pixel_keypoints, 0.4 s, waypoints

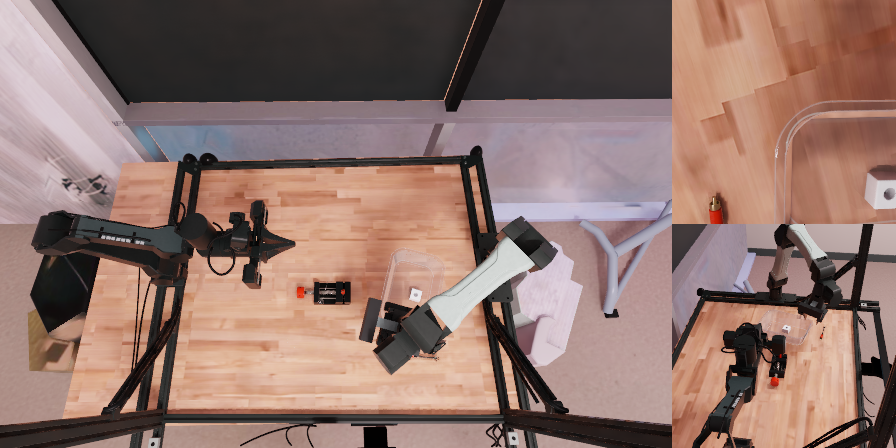R 183 259 938, -12 18 98, 26 -94 21, 47. Camera 1067, 0 -39 -92

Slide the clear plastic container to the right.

R584664565565676558571641556
